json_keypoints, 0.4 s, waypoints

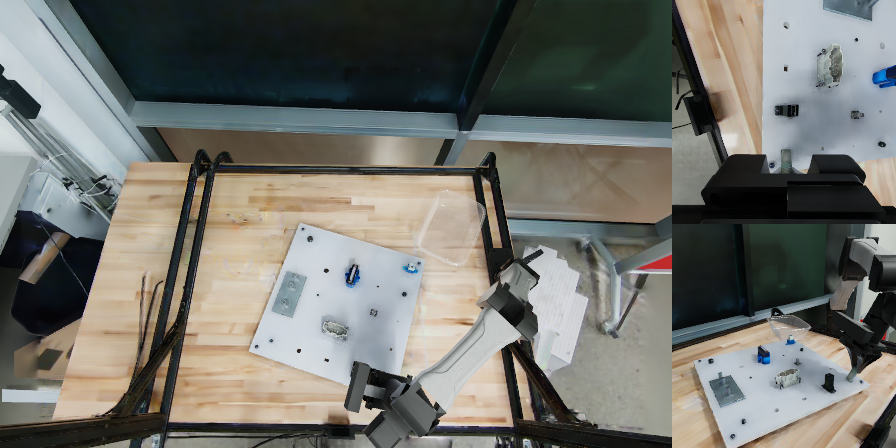R 339 272 68, 25 -29 -92, -27 -94 22, 13. Camera 480 295 1012, 0 -42 -91, -100 -2 1
{"arm": {"points": [308.6, 306.9, 179.1, 343.3, 287.4, 64.7, 334.4, 256.2, 72.2]}}

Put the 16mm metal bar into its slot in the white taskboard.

{"arm": {"points": [302.5, 316.6, 176.1, 336.2, 294.1, 62.7, 331.4, 275.1, 66.8]}}
